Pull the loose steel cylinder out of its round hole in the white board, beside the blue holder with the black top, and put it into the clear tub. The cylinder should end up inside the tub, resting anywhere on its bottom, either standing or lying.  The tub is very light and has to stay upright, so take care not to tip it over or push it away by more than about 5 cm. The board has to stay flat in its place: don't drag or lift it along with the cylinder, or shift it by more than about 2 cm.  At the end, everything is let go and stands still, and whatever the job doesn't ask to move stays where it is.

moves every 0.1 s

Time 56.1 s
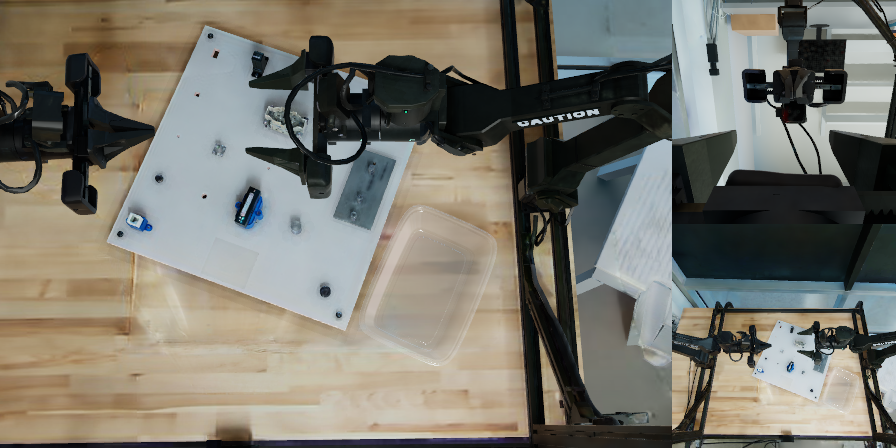C575 R478709339400504501499500400080

R502507498500499497462
R505514496500499495462
R510531490501497489474
R514545486501496483493
R517556483501495479500
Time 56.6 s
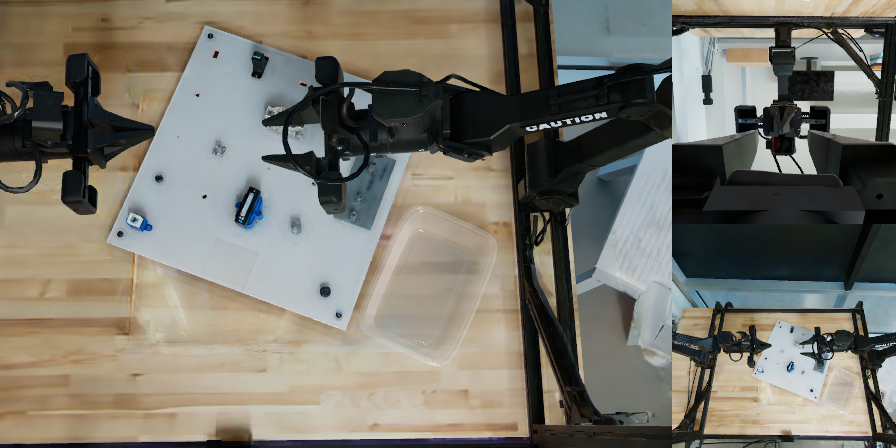C575 R483722335402522497504500400042

R519559482501495478500
R520561482502495477500
R520560482502495477500
R518555484502496480500
R516550485501496482500
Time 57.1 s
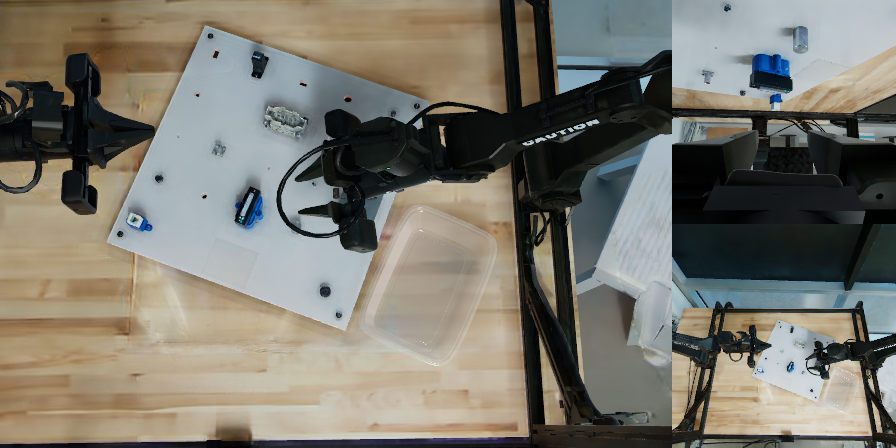C575 R492751326417555490513501401042

R513540488501496485500
R511532490501497488500
R508522494500498492500
R506515496500499494500
R502507499
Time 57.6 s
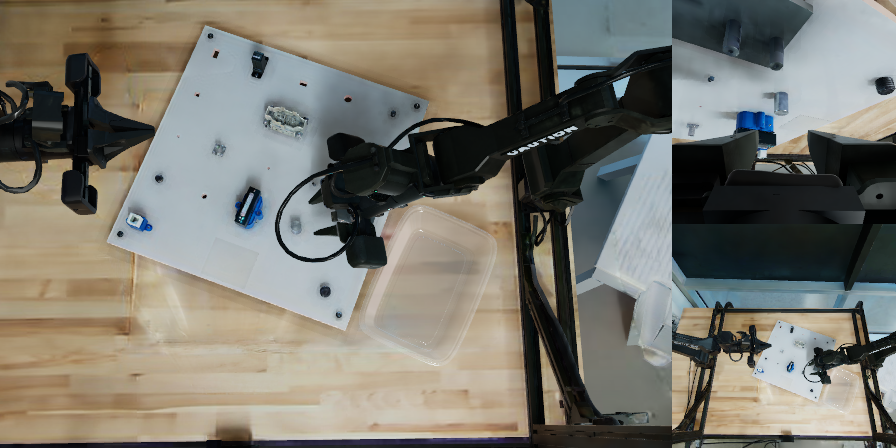C575 R497763322428568487516499401042

R500502499
hold
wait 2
R496503500501500496495
R492506499501500492495
R487512498502500485500
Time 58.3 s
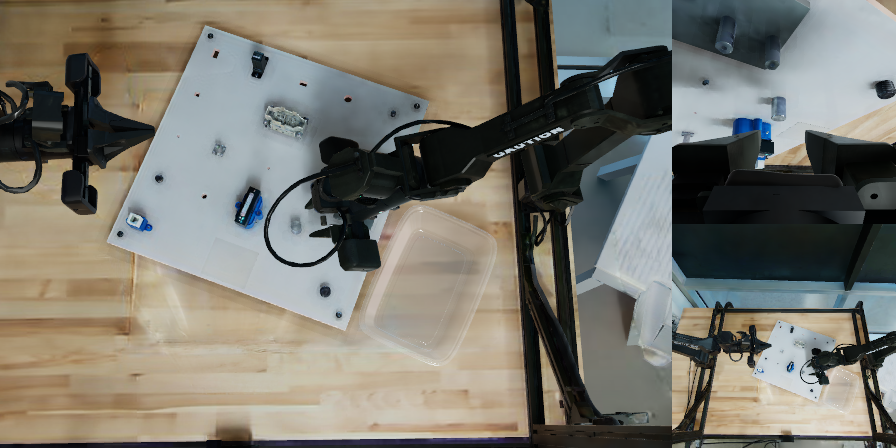C575 R494765322434574488516499401038

R483517498503500481500
R488518499503500482500
R493517500502500486500
R498513500501500492500
R500509500501500497500
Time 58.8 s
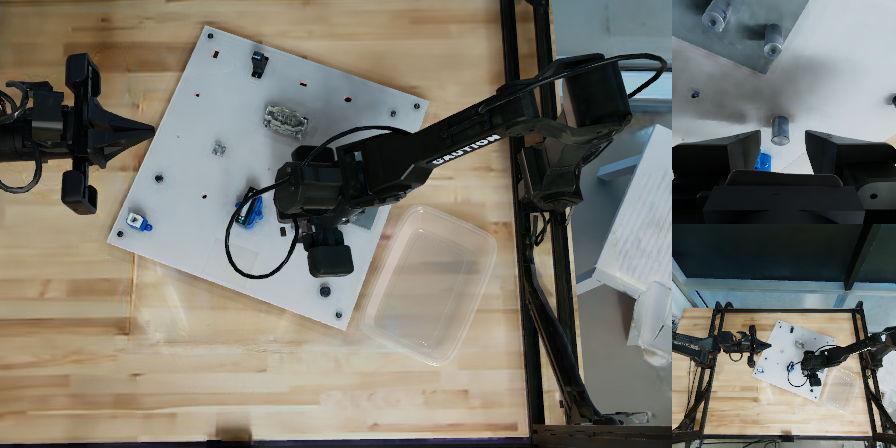C575 R490772321453588491516499401037

R501504499
hold
hold
hold
hold
R500501500500500500463
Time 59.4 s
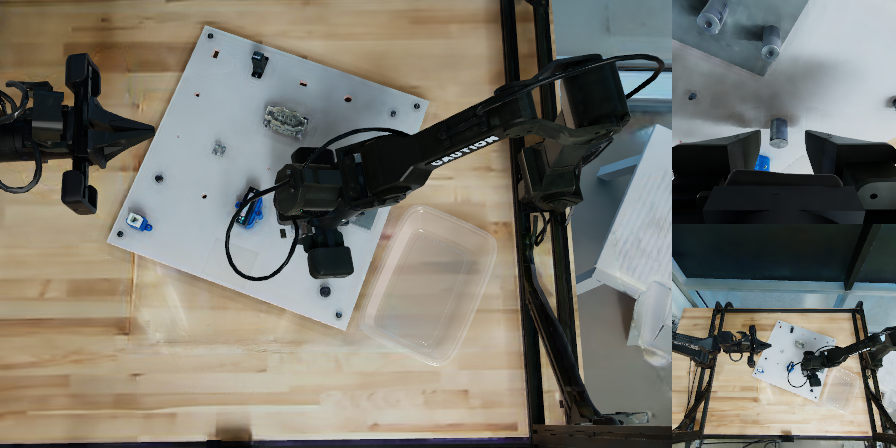C575 R490773321453588491516499401031

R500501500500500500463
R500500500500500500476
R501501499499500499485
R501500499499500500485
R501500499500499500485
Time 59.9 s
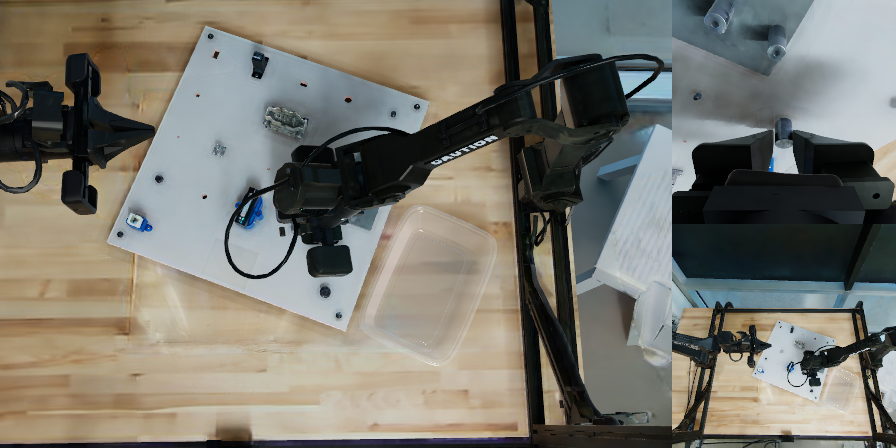C575 R490773322452588492515499401016

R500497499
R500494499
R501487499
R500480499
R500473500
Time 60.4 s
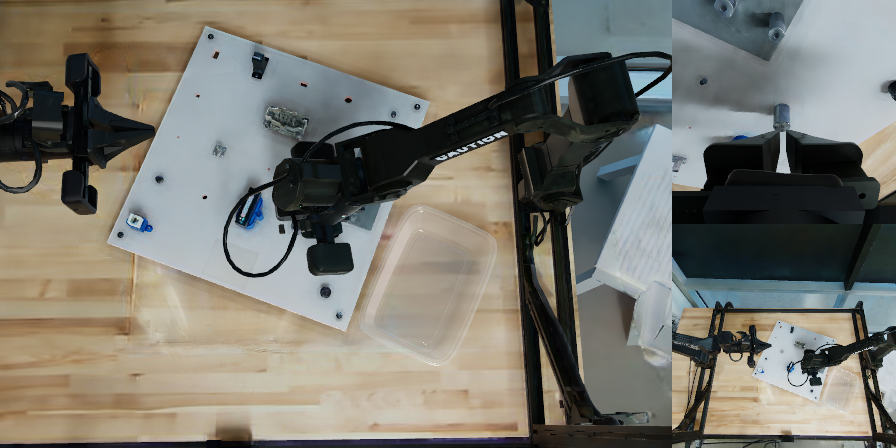C575 R490767321453588492516499401002

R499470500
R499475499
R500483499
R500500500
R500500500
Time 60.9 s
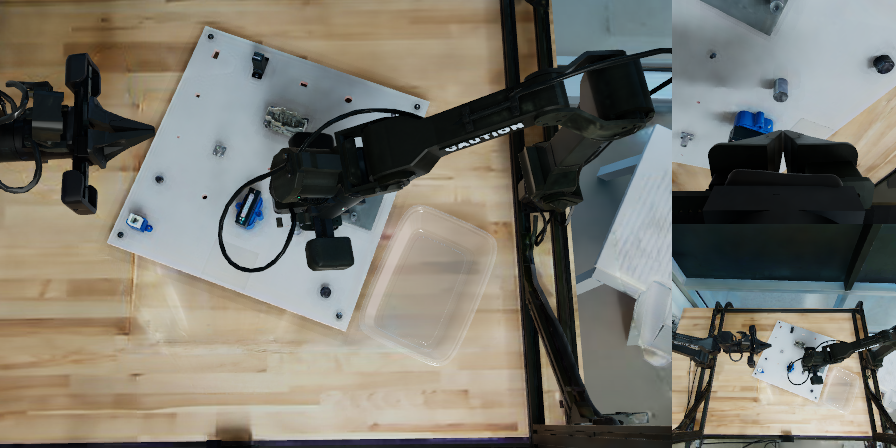C575 R490759321453588492516499401000

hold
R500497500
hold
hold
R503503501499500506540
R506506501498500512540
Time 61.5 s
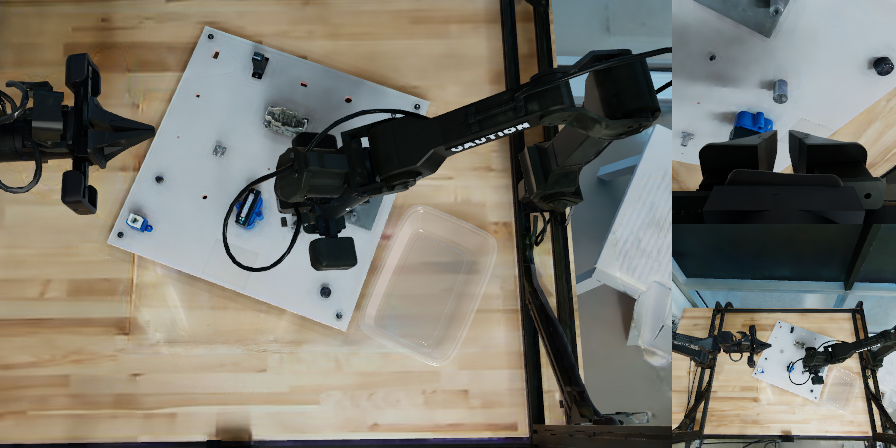C575 R491759321448585491516499401019

R510509501497500517532
R512510502497500520512
R511509502498500517500
R507506501498500512500
R503502501499500505500
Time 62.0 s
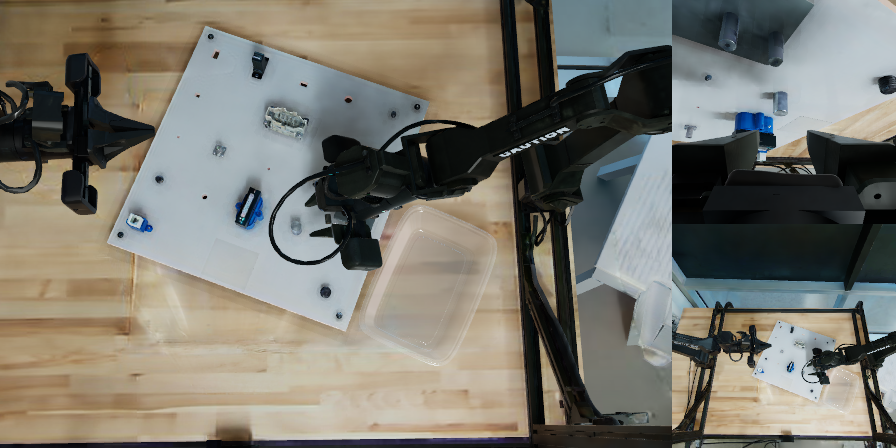C575 R495763322428568488516499401040

hold
hold
hold
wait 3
R497504499500500496500
R494509499501500492500
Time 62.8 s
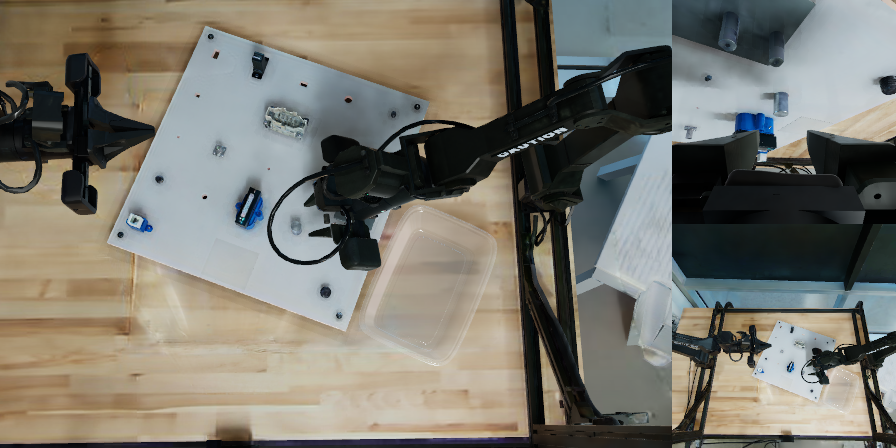C575 R494764322430570488516499401040

R489516499503500485500
R486521498503500481500
R490521499503500482500
R495519499502500485500
R499514500501500492500
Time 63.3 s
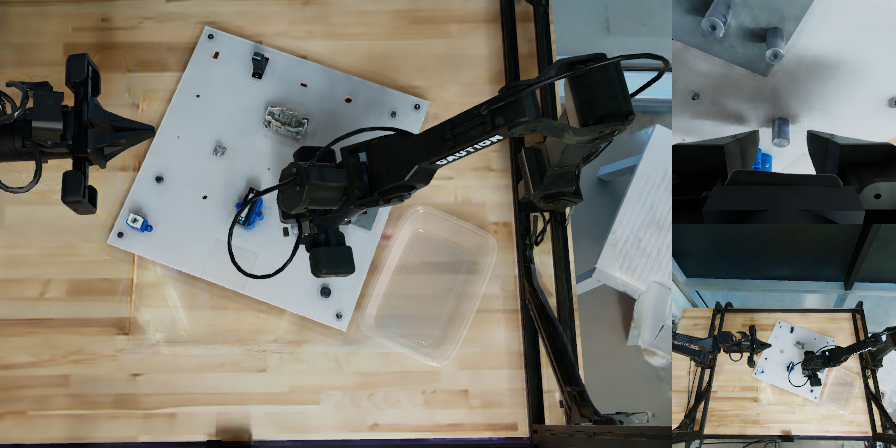C575 R490773321451587491516499401040

R500509500
R500505500
R500503501
hold
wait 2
R501503500
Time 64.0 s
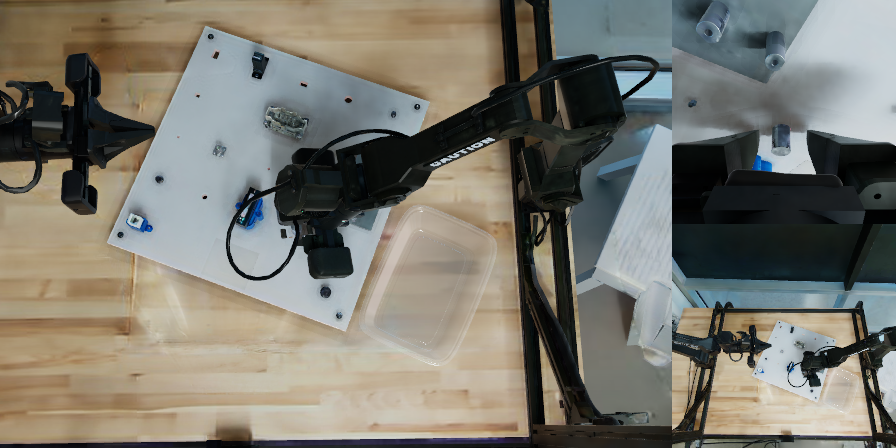C575 R490775321452587491516499401040

R501505501
R500505501
R500500500
R500500500
hold
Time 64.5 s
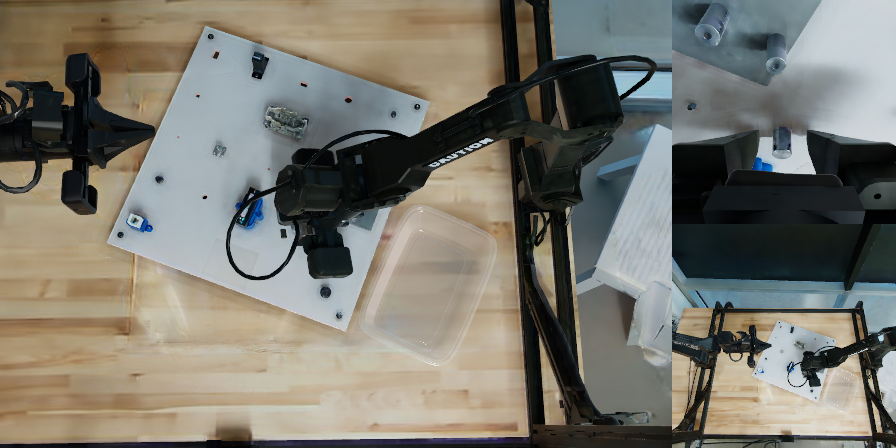C575 R490775322452587491515499401040

hold
hold
R501499499500500500460
R501497499500500499460
R501498499500500499473
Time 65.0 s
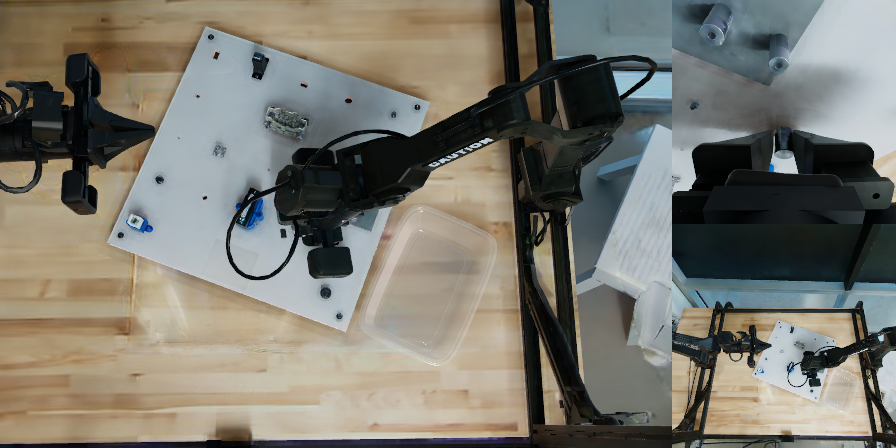C575 R490775322452588492515499401015

R500498499500500500485
R500499499500499500485
R500499500500500500485
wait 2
R501497499
R500494500
R500494499
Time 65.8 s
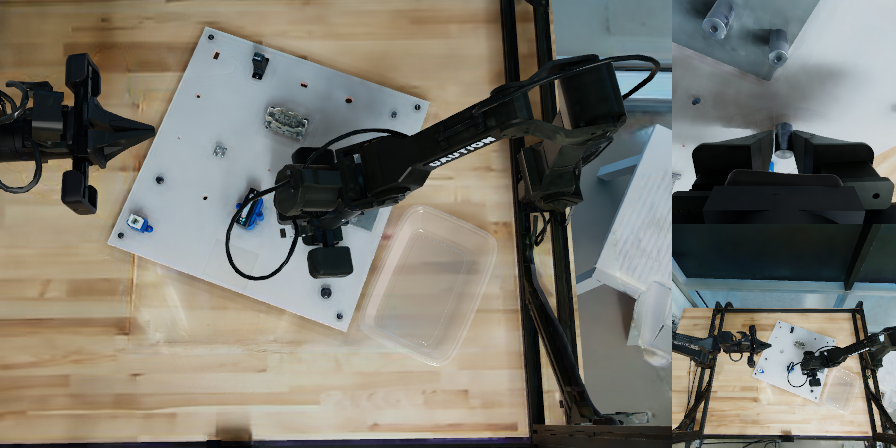C575 R490774322453588492515500401015

R500493499
R500493499
R500495500
R500495500
R500494499
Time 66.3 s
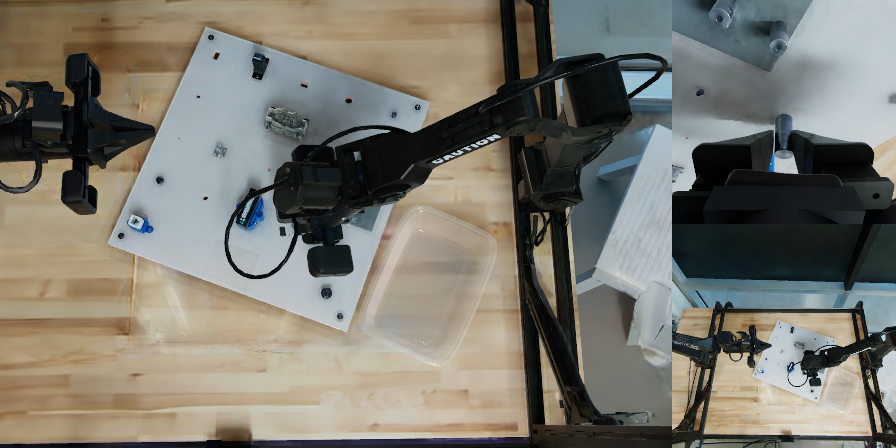C575 R490771322453588492515499401015

R500493500
R500495500
R499495500
R500494500
R499492500
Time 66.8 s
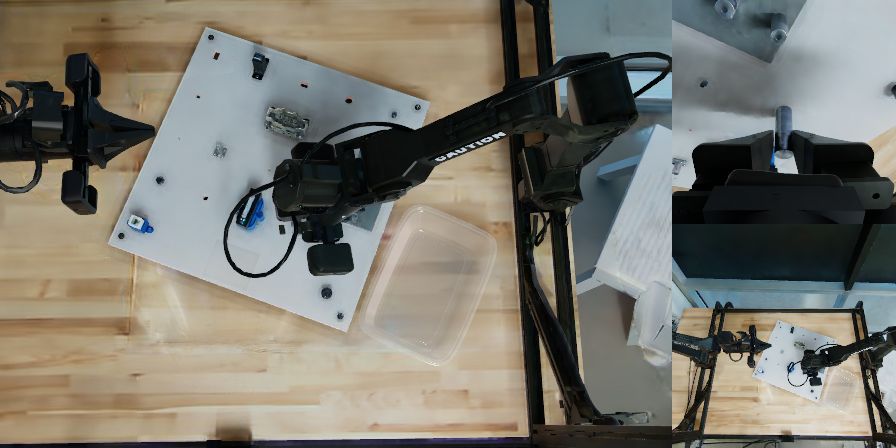C575 R490769322453588492515499401015

R499493499
R500494500
R500494500
R499492500
R499494500
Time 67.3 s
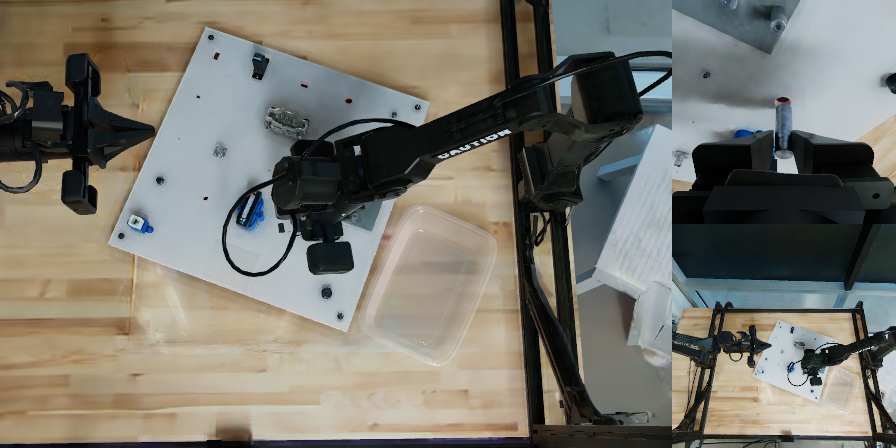C575 R490766321453588492516499401015

R500494500
R500494500
R499492500
R499494500
R499496500
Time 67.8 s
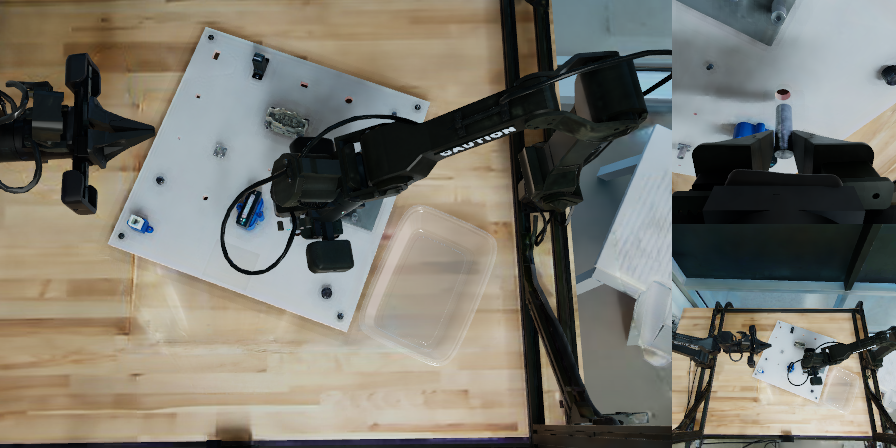C575 R490763321453588492516499401015

hold
R499498500
hold
R505492497500497501490
R512485494500495500490
R530478486500490500490
R544473479500486500490
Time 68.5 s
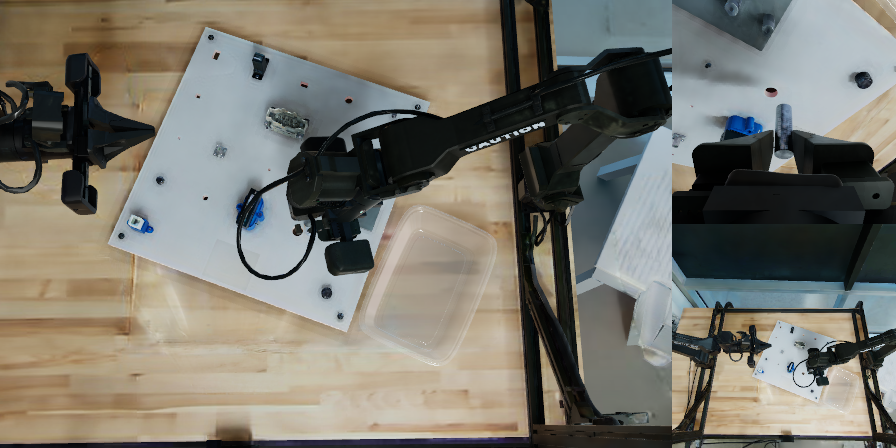C575 R498756318453588487525499403015

R556481473500484500490
R563491471500483500490
R565500470500483500490
R564502471500483500490
R553515476500484500490
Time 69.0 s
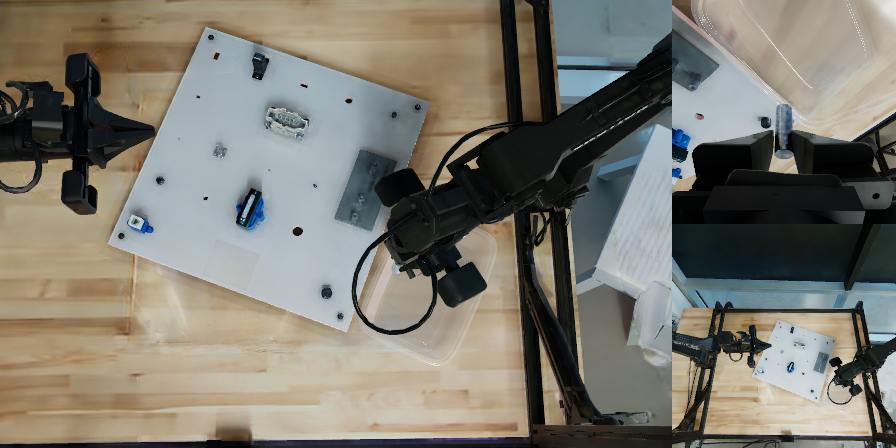C575 R529753303459587474552499415015

R543529481500486500490
R524539489500490500490
R510539495500493500490
R502534500
R501529500
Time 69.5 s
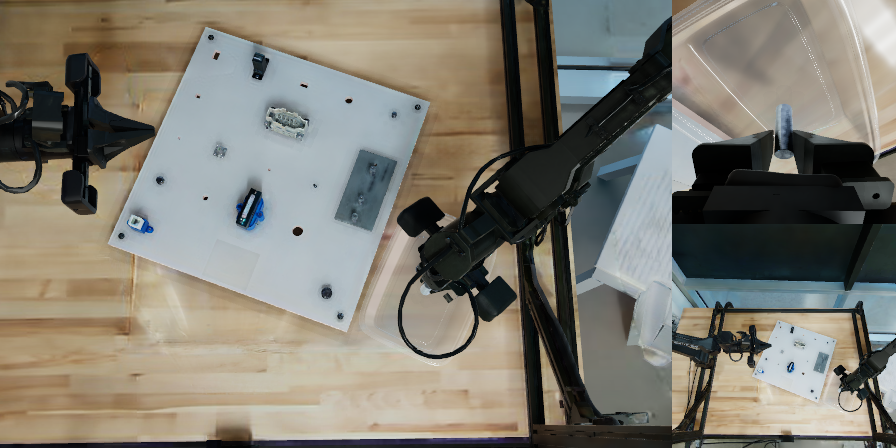C575 R538770299463588469564499423015

R500520500
R500513500
R501506500
R500502500
hold
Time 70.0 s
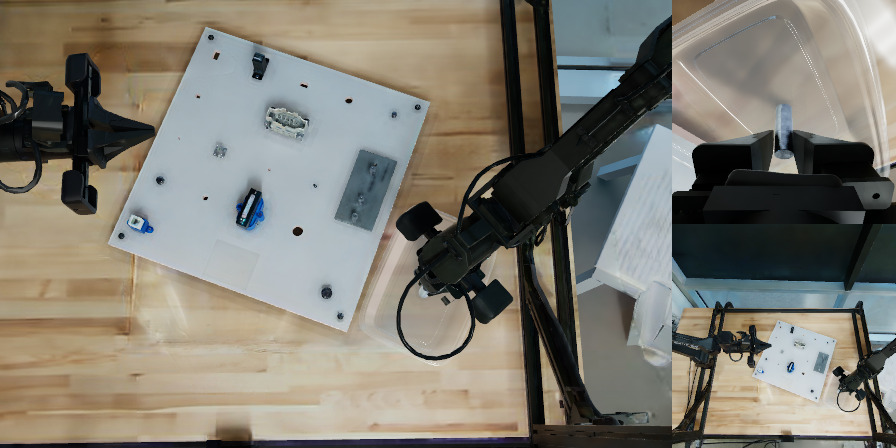C575 R538775299463587469563499423015

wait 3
R500500500500500500524
R501500500500500500524
R500500500500500500519
hold
hold
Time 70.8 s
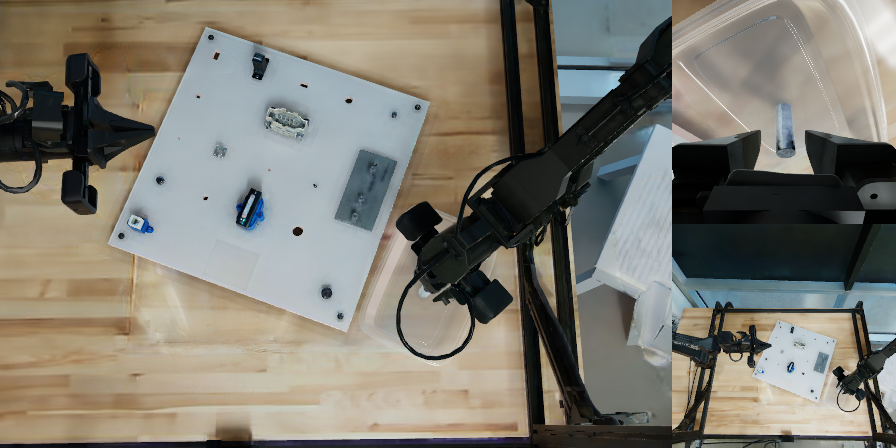C575 R538775299463587469563499423038

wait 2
R500492500
R501485500
R503468502496500505500
R505455505493501509500
R510449508490500513500
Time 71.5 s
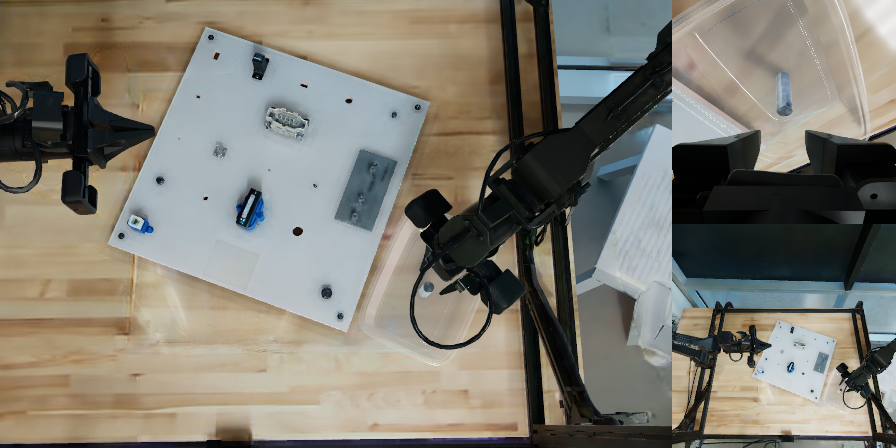C575 R539760300456582463564499423038

R513450511488500515500
R512464509491500512500
R508476507494500508500
R504489503497500503500
R500497502
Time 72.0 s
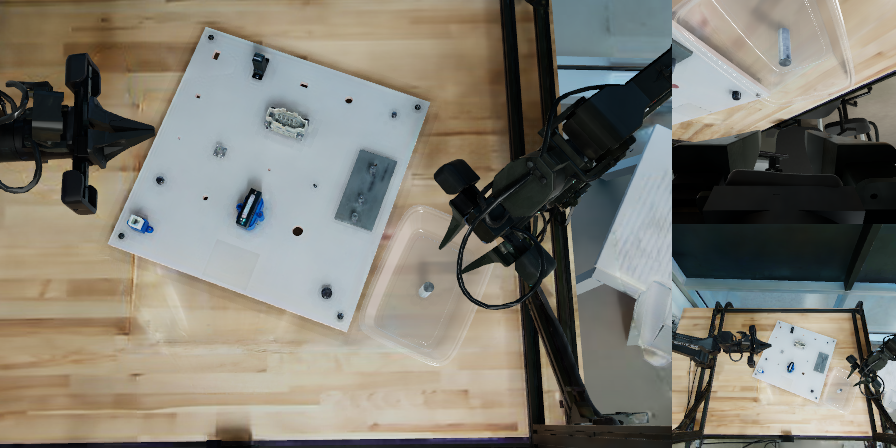C575 R543745304444568453563499422038

hold
hold
hold
hold
hold
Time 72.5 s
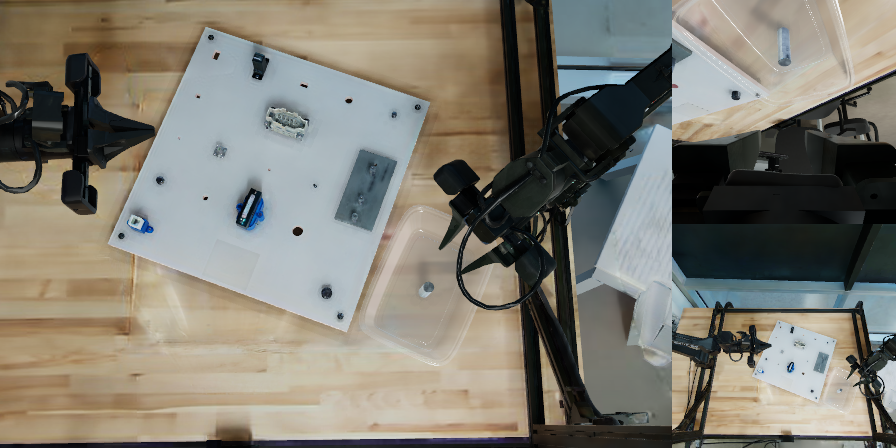C575 R543745304444568453563499423038

hold
hold
hold
hold
hold
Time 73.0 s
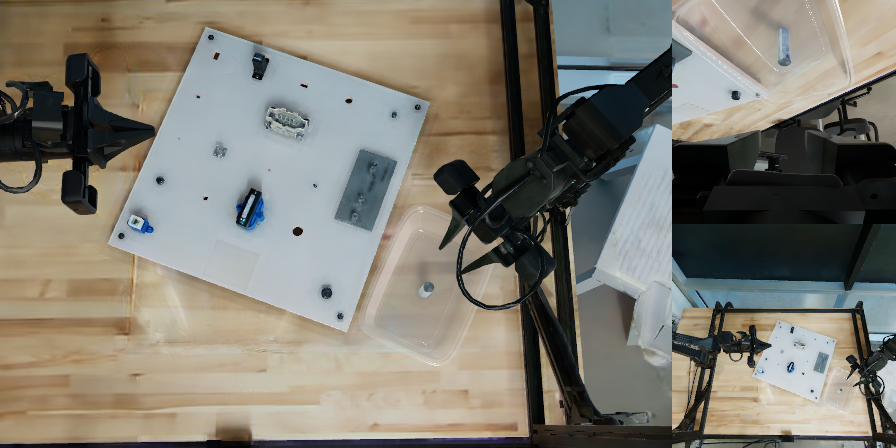C575 R543745304444568453563499423038

hold
hold
hold
hold
hold
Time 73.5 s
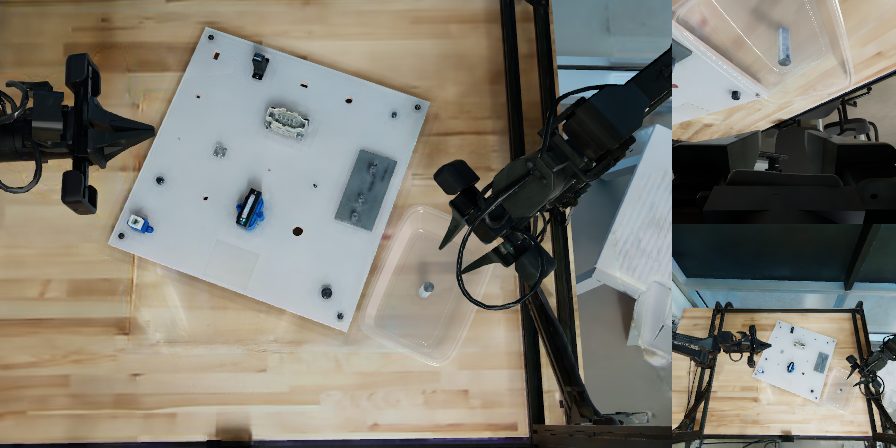C575 R543745304444568453563499423038

done
